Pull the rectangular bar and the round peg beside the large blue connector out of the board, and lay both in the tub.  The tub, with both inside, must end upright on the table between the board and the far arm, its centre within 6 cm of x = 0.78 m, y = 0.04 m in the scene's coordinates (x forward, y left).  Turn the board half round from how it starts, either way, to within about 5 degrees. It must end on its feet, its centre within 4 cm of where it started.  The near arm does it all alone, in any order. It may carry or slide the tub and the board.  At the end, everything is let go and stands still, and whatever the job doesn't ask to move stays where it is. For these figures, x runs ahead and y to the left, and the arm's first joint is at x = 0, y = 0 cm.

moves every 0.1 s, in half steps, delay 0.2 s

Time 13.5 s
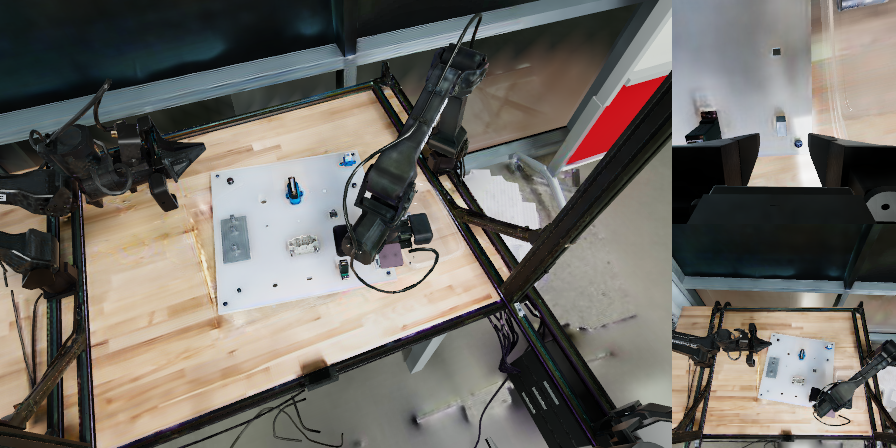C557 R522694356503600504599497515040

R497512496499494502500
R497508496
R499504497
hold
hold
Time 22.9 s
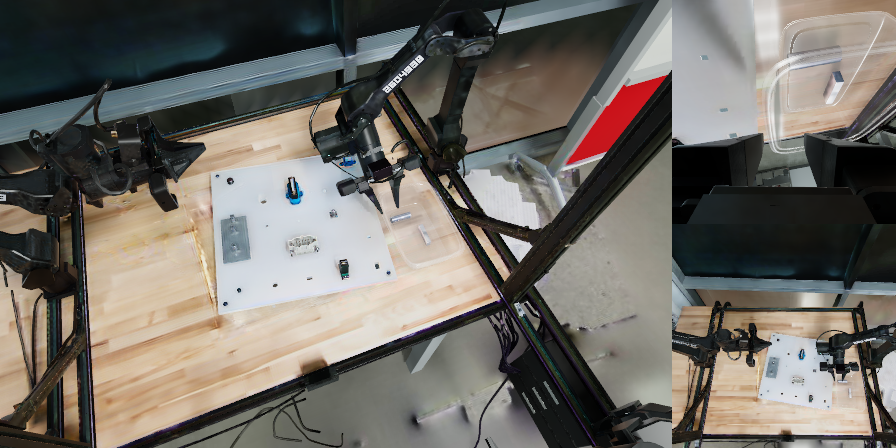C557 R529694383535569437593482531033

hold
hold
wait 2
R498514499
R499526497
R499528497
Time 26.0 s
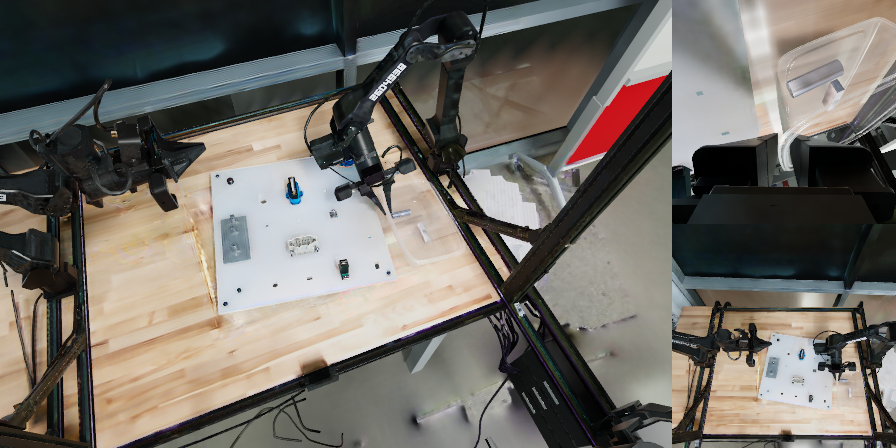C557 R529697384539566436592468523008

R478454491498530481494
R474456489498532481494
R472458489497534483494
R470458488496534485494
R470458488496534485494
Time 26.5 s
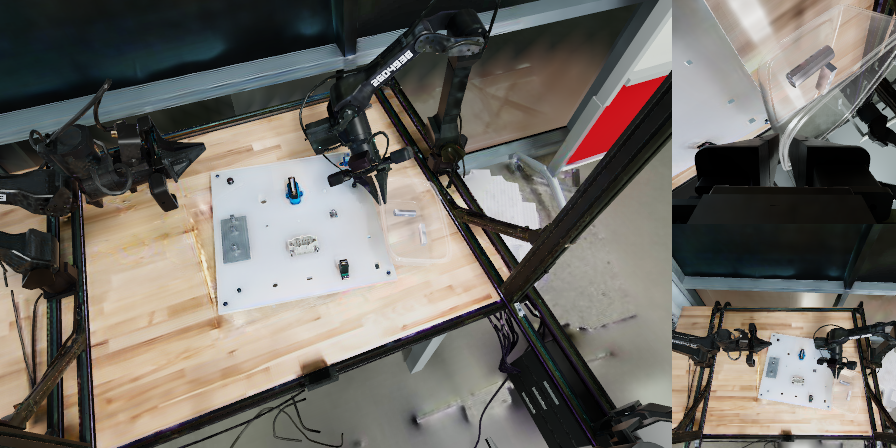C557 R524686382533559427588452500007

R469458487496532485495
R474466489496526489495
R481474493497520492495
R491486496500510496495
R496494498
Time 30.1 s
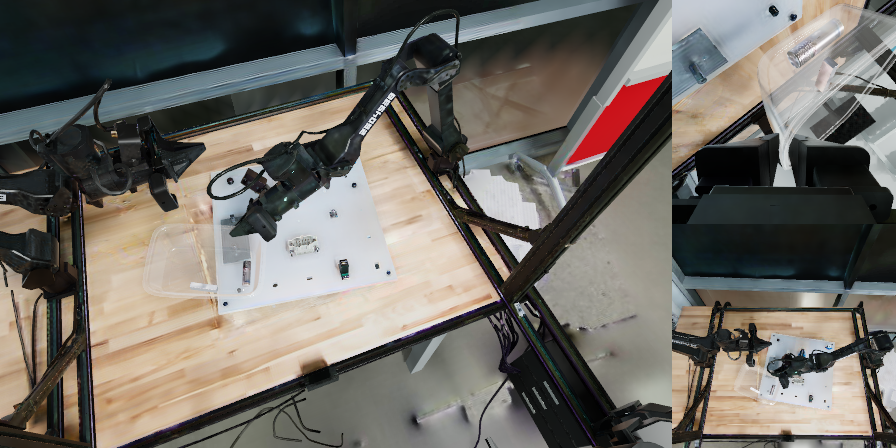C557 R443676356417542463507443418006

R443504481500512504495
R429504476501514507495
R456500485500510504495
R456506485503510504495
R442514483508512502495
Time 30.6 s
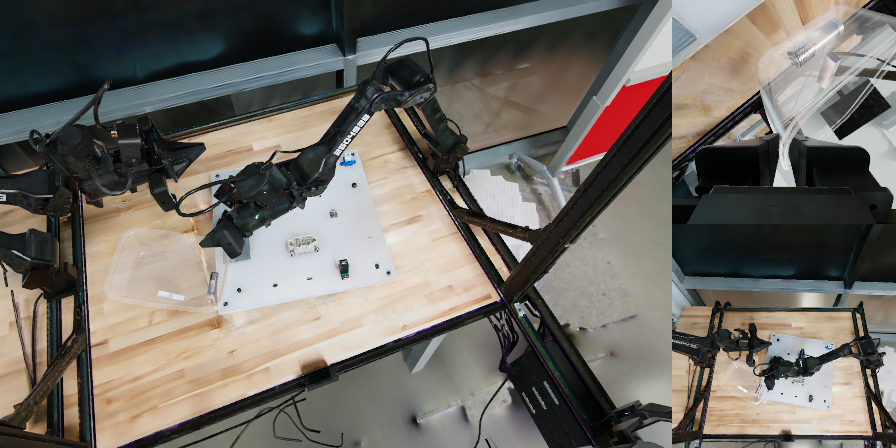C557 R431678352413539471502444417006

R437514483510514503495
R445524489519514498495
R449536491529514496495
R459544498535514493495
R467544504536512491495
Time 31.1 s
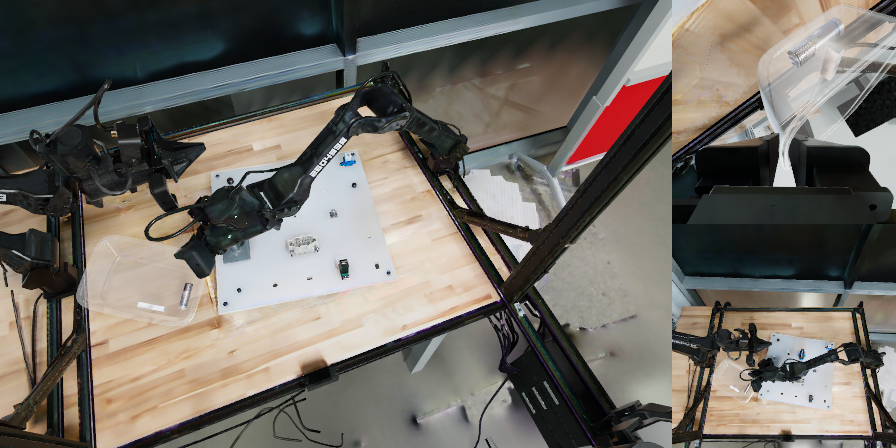C557 R419683348411541483494453412006

R473542514536510491495
R473542518534508490495
R479538525529506492494
R486542533526506493494
R491542531521504493493
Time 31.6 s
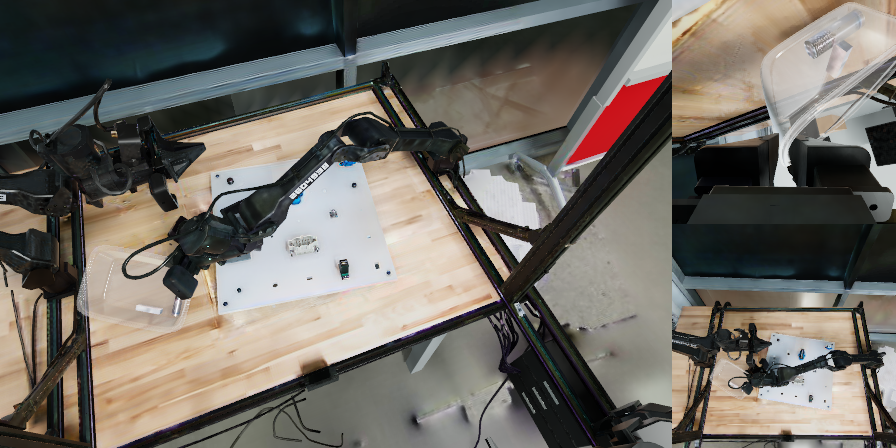C557 R411691350413548503485480403007

R493536523518502495492
R496528518513500495492
R498526517509500495492
R500518509506500496514
R501518507504502495511
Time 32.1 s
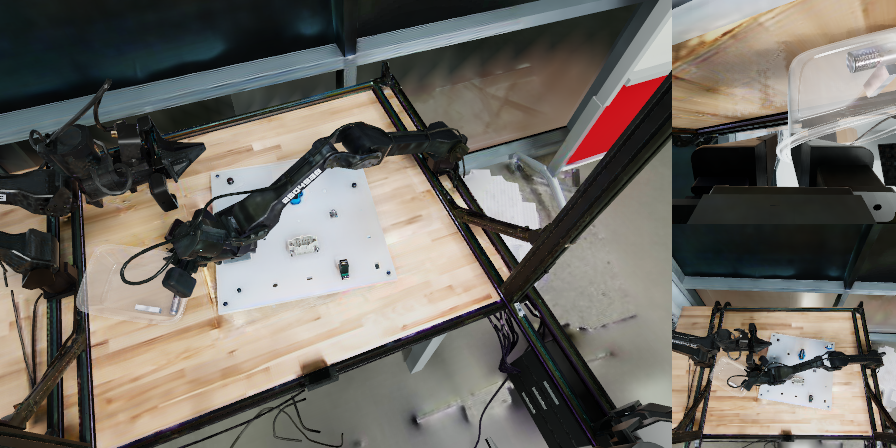C557 R408697355414550511483493402010

R502516505504502497508
hold
hold
hold
R504494502506502505500
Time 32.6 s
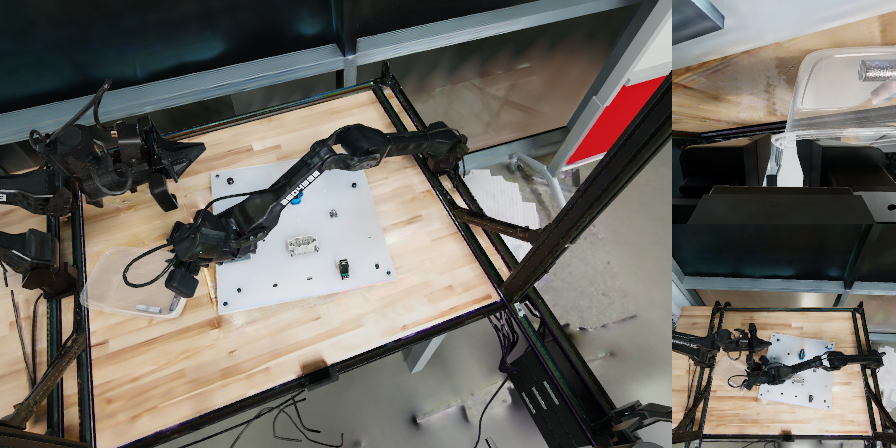C557 R408700357415551513483497402020

R504484502512502512500
R513478500513504515500
R521476499513504515500
R524486496507502508500
R518494495
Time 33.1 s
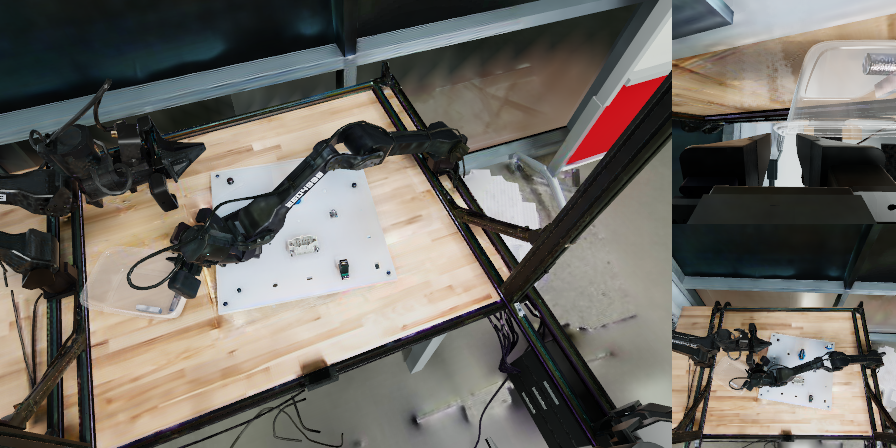C557 R410696357412544518481502402020

R514498498
R512498499
R512498497
R512500497
R512498499
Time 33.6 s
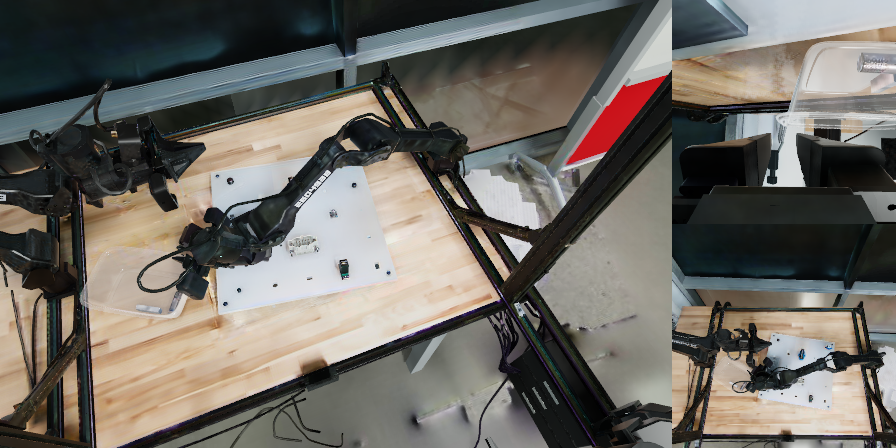C557 R414695356411541519481504402020

R507498499
hold
hold
hold
hold
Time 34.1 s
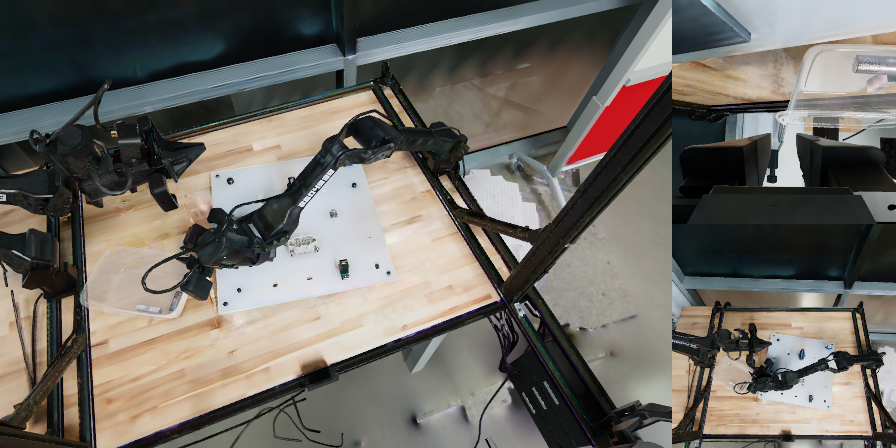C557 R416694356411541519481504402020

R525496508495508493508
R550490516486516487508
R566484519480522481516
R568484520480524481512
R548490515486516487507
R548492515486516487510
R561492516485520481509
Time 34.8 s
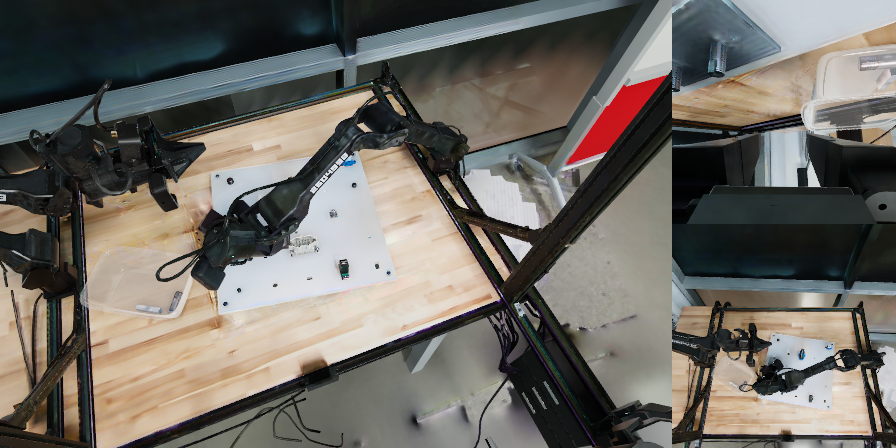C557 R430690360420554527464494407038

R548492512485516486505
R549492509485516486508
R562494510482518482508
R548496510486516487505
R547498508486516487506
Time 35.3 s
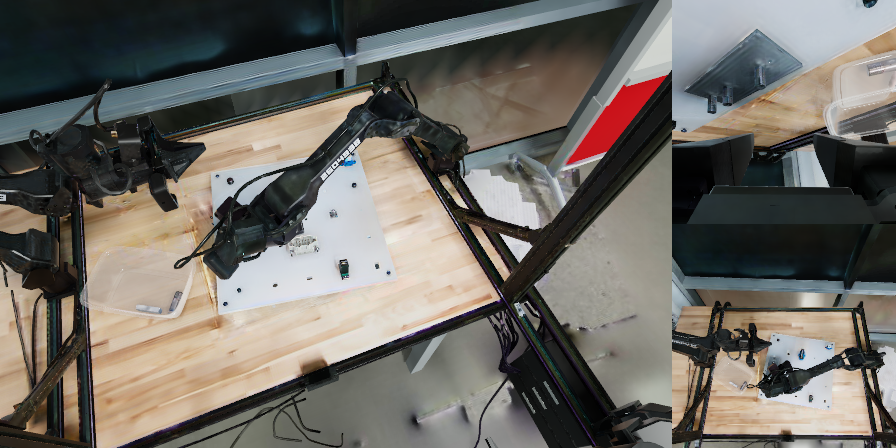C557 R441688363432566530451490413051

R560498509483520480506
R548498506486516487500
R548498506486516487506
R562500506482520482506
R548498506486516487500
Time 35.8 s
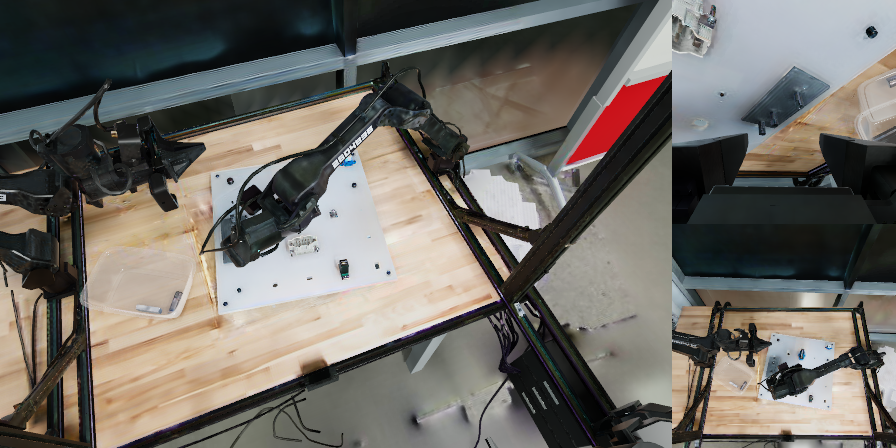C557 R454686364445577531437486423060

R548502506487516485506
R561500508482520482506
R547498505486516487500
R545502504486516487505
R553504506482520482505
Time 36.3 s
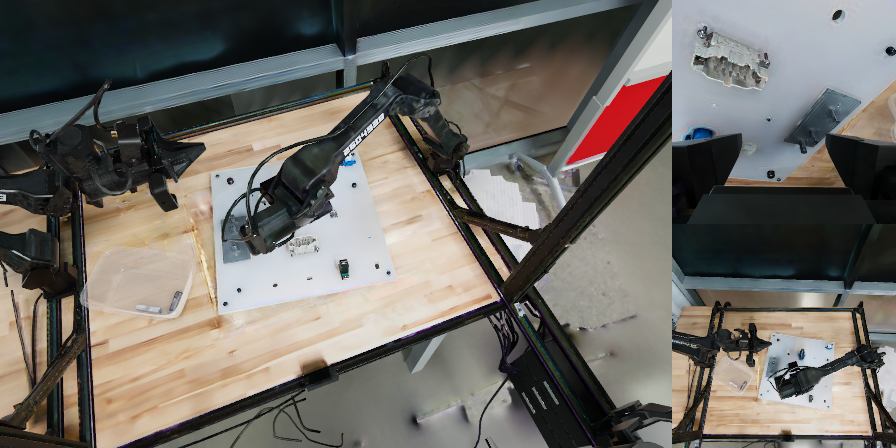C557 R468686366461588528423486437070

R557508506478526476506
R547512503478526476500
R530518502477526478500
R521524499477526478500
R508524497481522480500
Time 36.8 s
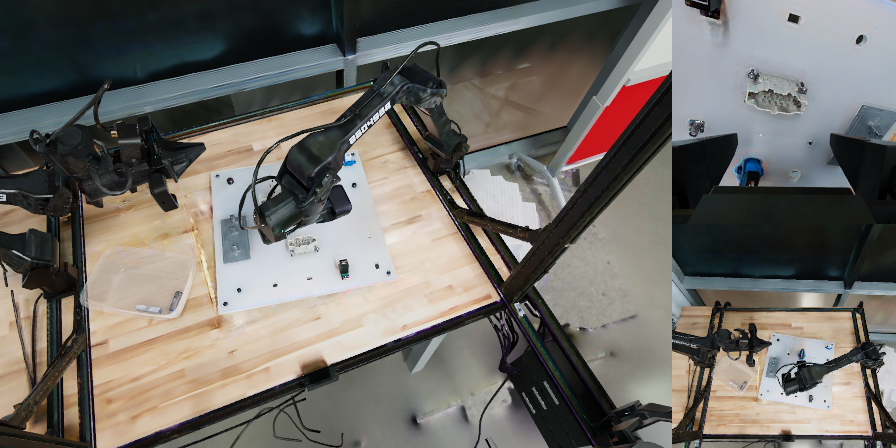C557 R479687367481596520411491456077

R499522497486516484500
R495520496488512488500
R495516496491510491500
R497508496494506495500
R498508499495506496500
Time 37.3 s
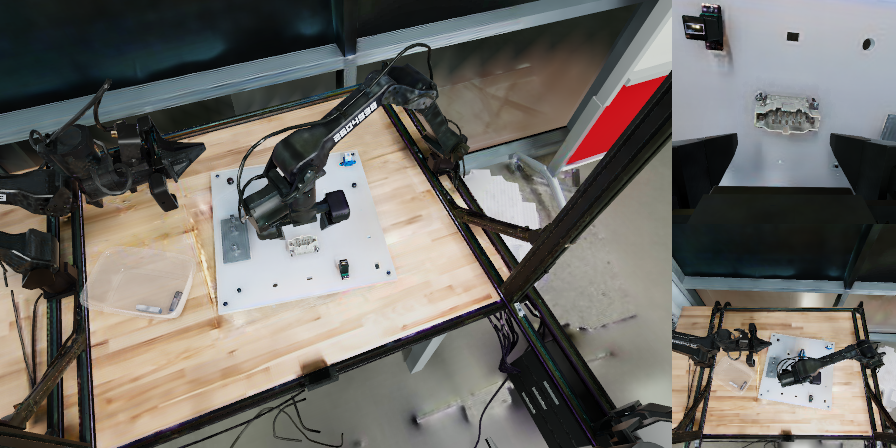C557 R481692367497600507404500473077

R496510498494508495500
R496514498493510492500
R497512496493508492500
R499506497497504496500
hold
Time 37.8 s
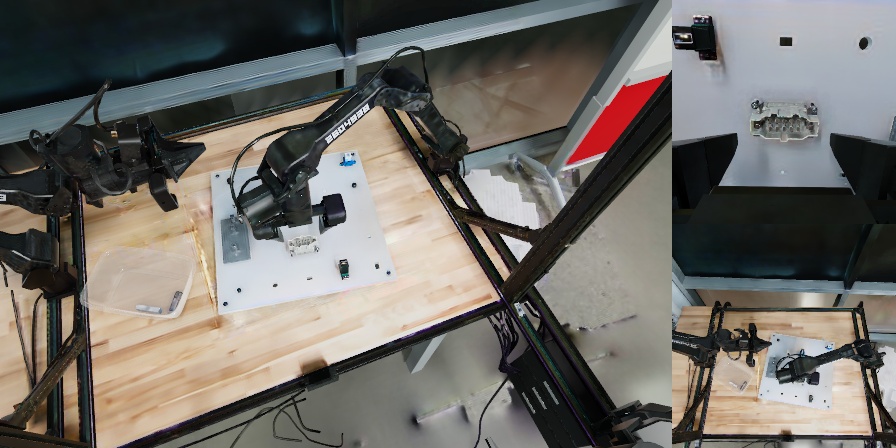C557 R480695367502600503402503478077

hold
hold
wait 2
R500518500
R500530500
R500534500
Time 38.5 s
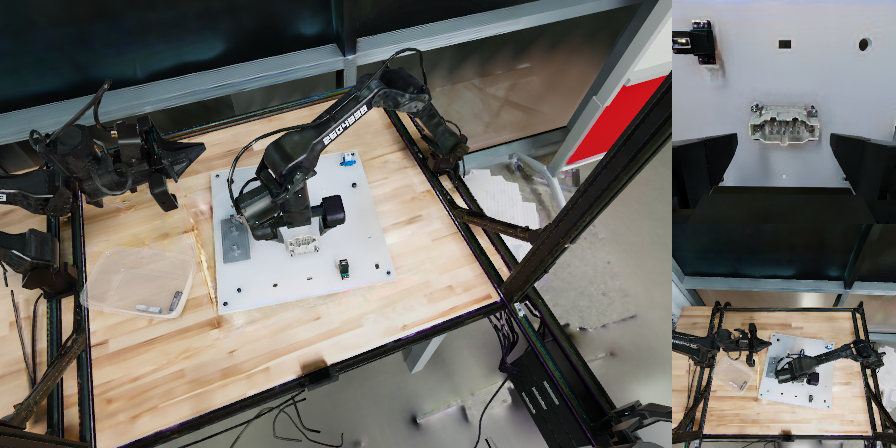C557 R480695366503600502402503479077

R498524499
R500518500
R500516500
R500514500
R500512500
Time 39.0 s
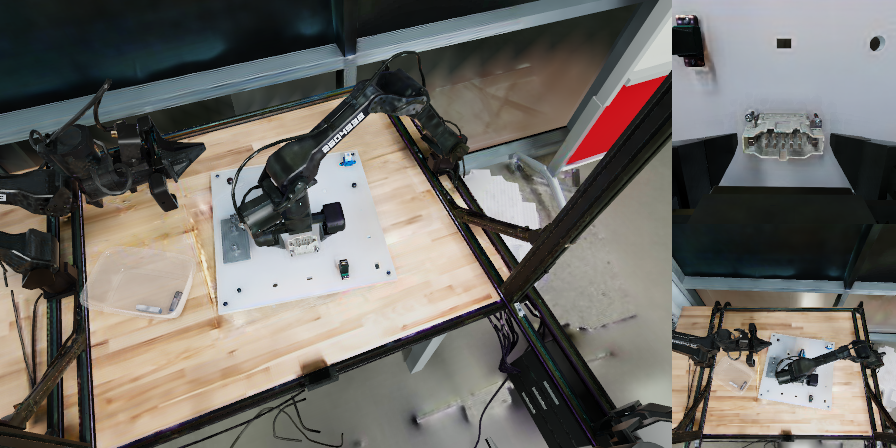C557 R480702366503600502402503479077

R500512500
R500514500
R500512500
R500508500500500500460
R500504500500500500460
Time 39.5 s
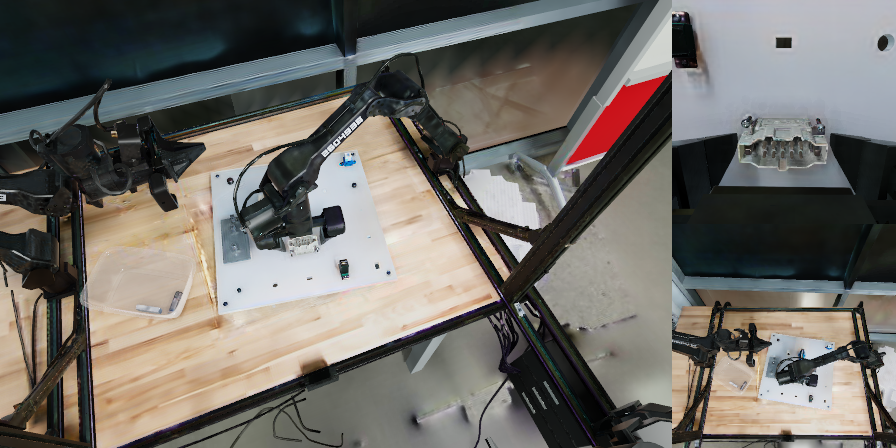C557 R480705366503600502402503479077

R500500500500500500460
R500500500500500500460
R500500500500500500460
R500500500500500500460
hold
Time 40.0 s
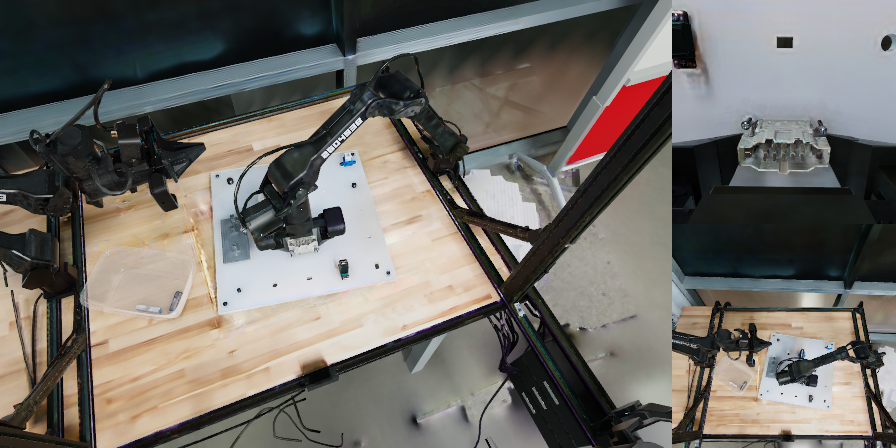C557 R480705366503600502402504479064

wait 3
R502484501
R500468500
R504472502499494502490
R512478503499488502490
R522488509499480502490
R531490510501472503490
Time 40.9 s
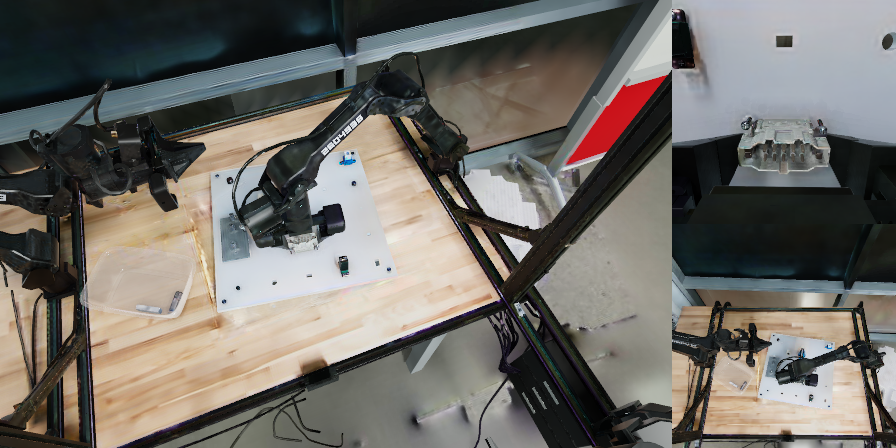C557 R481703367504600503402504478064

R538490514501464503490
R545492517501460503490
R547494523503458504490
R549494524503458504490
R546492525501458503490
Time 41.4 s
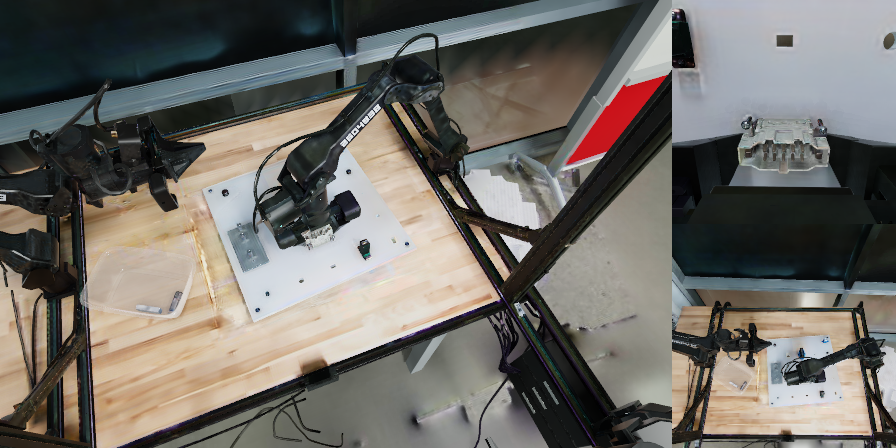C557 R490702371503600504412504453064

R542492527500458504490
R536494527502458505490
R533494527502458505490
R523492525500458504490
R519494525500458504490
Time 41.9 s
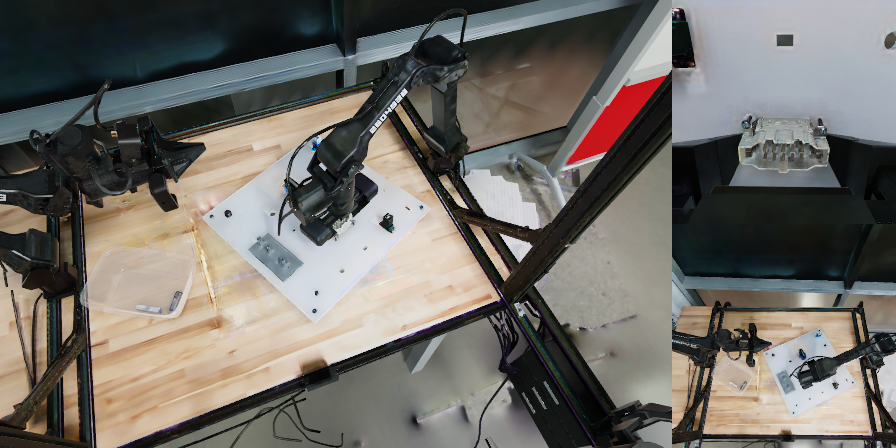C557 R501702378500600506434505425064

R511494523500458504490
R509494522500458504490
R505492522499458506490
R502492523499458506490
R499494524499458506490
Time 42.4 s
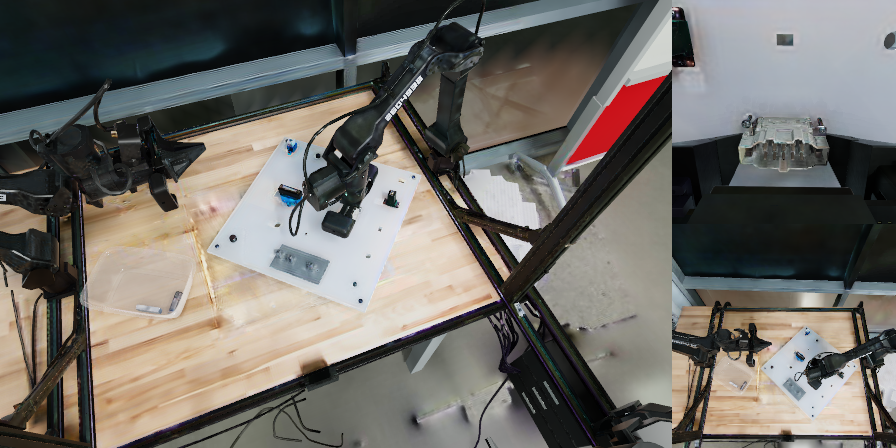C557 R506701384497600506464504407064

R499494524499458506490
R498494523499458506490
R496492522499458506490
R493494523497458505490
R493494523497458505490
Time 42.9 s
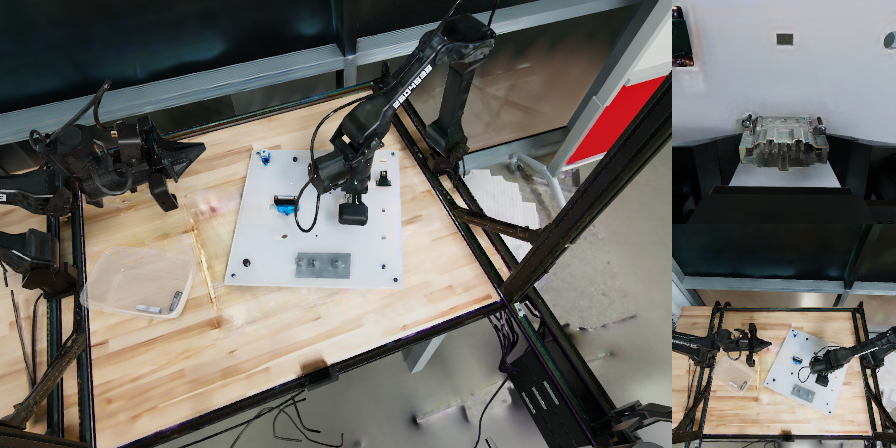C557 R507701392492600502503502400064

R489494523499458506490
R488492521497458505490
R486494520497458505490
R485492522497458505490
R484492519496458505490
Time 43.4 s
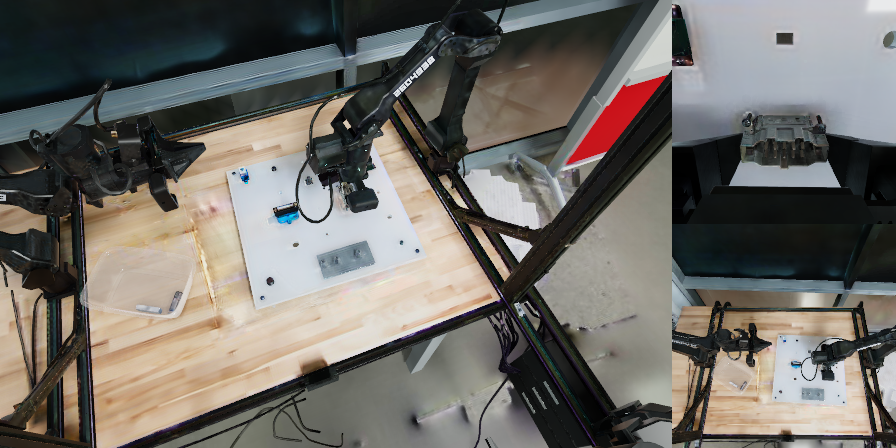C557 R505701398490600498534501406064

R480492517496458505490
R479494516496458505490
R478492514495456506490
R476494513495456506490
R474492512496458505490
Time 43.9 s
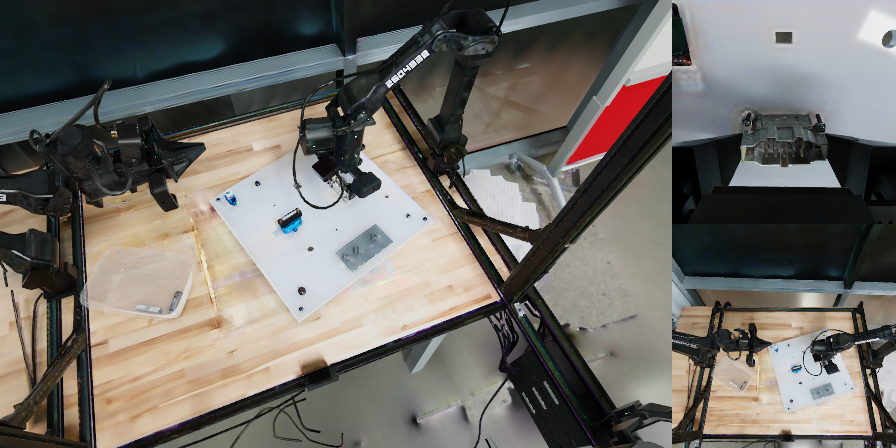C557 R502701403491599491564499424064

R469492509496458505490
R465492507496458505490
R461492503496458505490
R458490499496458505490
R457492497494458504490
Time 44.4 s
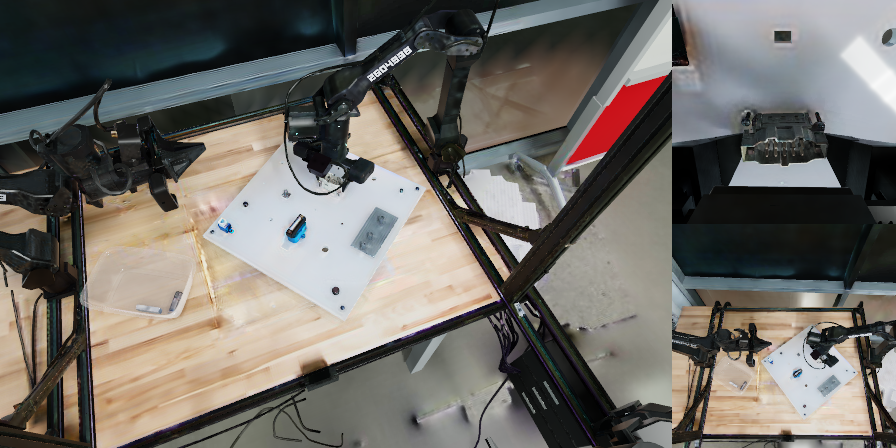C557 R495701406494599484587497451064

R455492496494458504490
R453490495494458504490
R453490492495458502490
R454490489495460502490
R457490488496462503490
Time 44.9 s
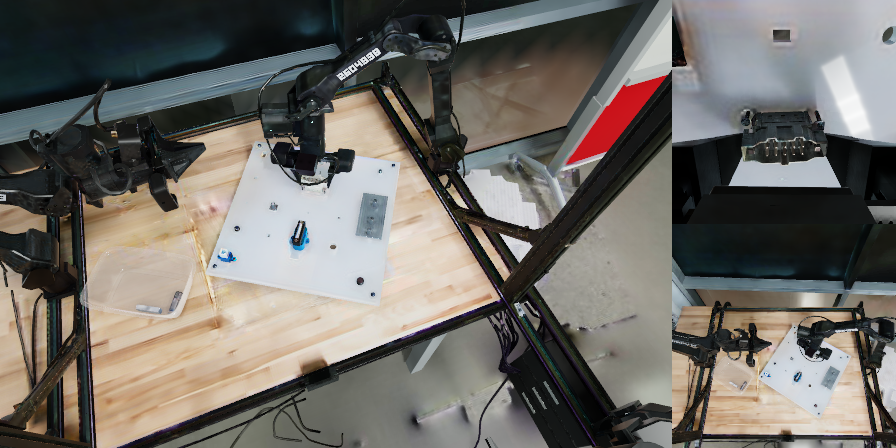C557 R483701406502597478599496488064

R463490489496468503490
R468490489495472502490
R479492492495484502490
R484492492496486503490
R482492491497484501490
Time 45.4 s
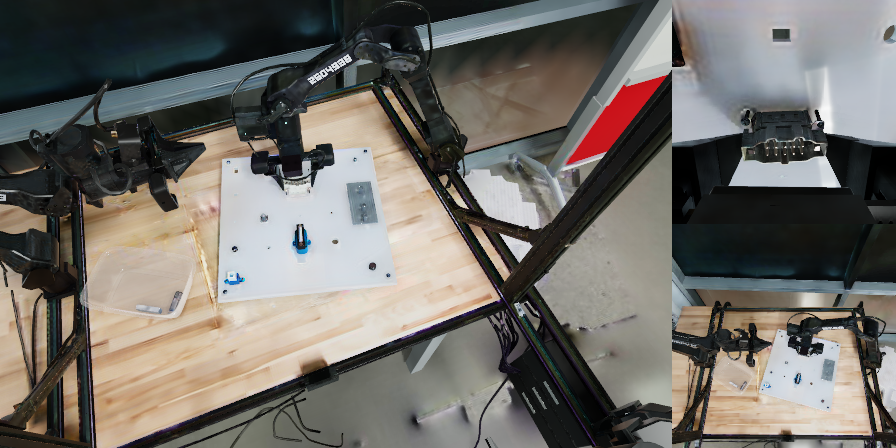C557 R476701404507597476599496513064

R486490493497488501490
R489490495496490503490
R489490495496492503490
R494496495499494502490
R497500496
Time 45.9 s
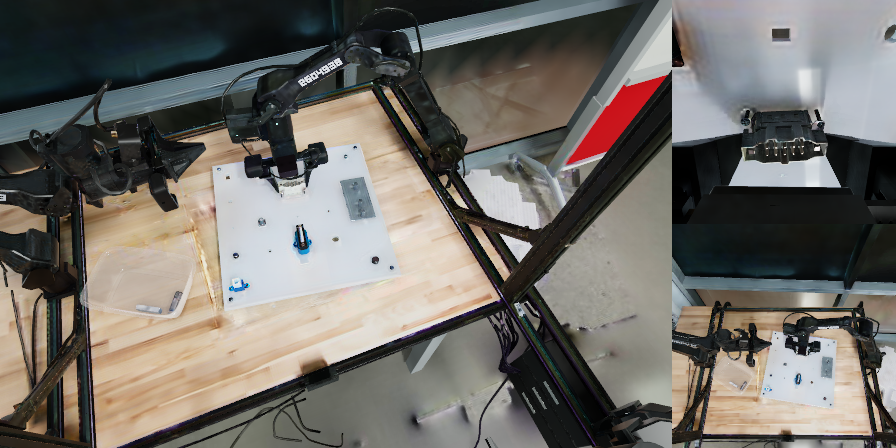C557 R473701404510596475598495522064

R499504497
R499506497
R497504496
hold
R499496497
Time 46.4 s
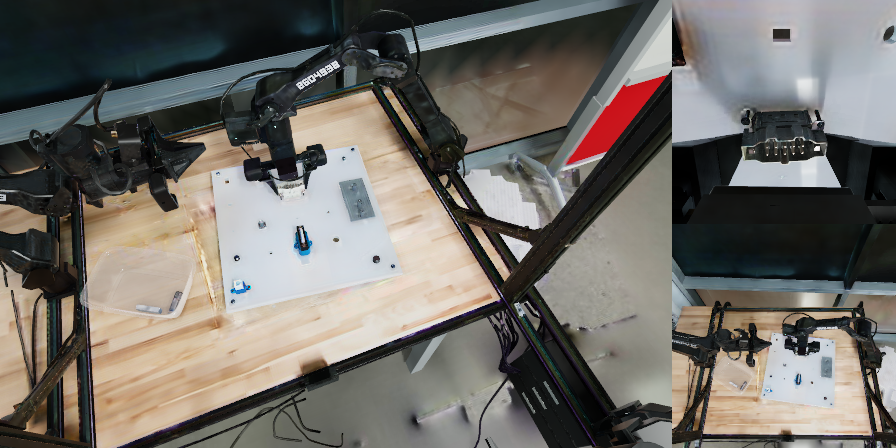C557 R472702403510596475597496524064

R501496498
R499496497
R499496497
R501496498
R499496497
R499496497
R501496498
R499496497
R499496497
R499494497
R499496497
R499496497497500501517
R499494497497500501517
R500494496499498502515
hold
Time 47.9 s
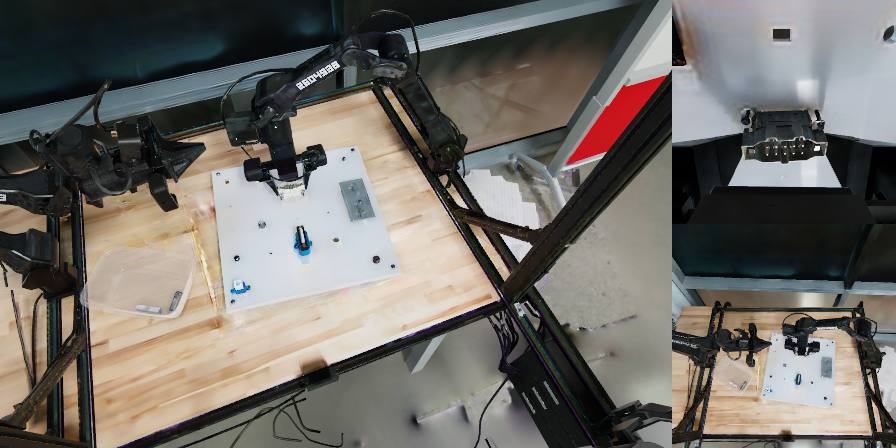C557 R472702403510596474597497524077

hold
hold
hold
R499482506
R498464513
R505448518
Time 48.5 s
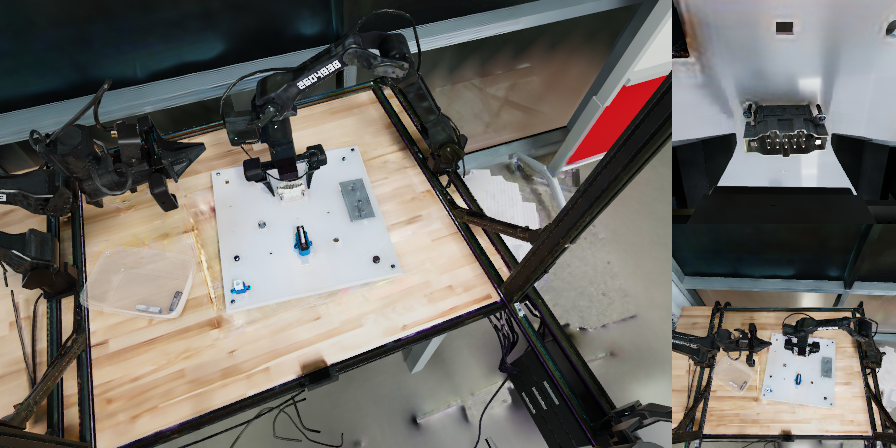C557 R472701402510596474597497525079

R512444517
R533448518
R553448524
R567452526
R569454527
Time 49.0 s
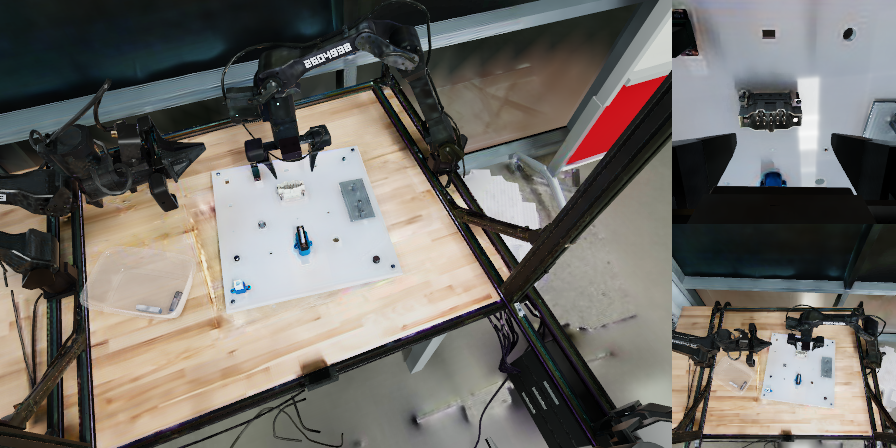C557 R476689407509596474597497525079

R557462521
R545470517
R522484509
R508494502
hold
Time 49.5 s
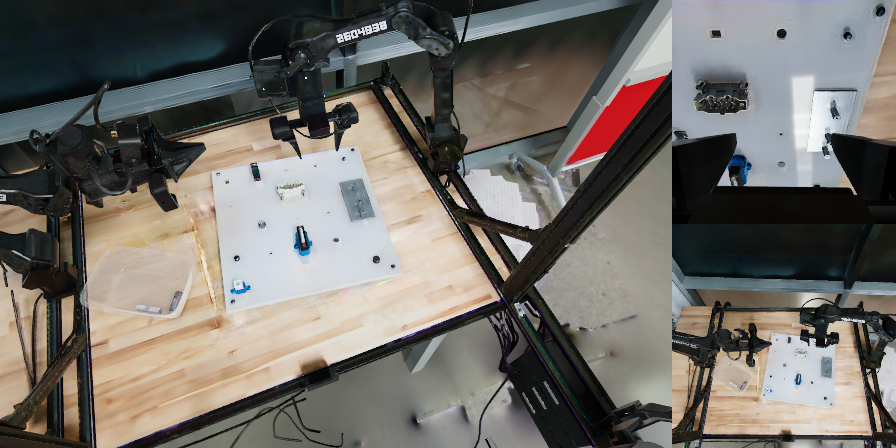C557 R490678412510596474597497524079

hold
hold
hold
hold
hold
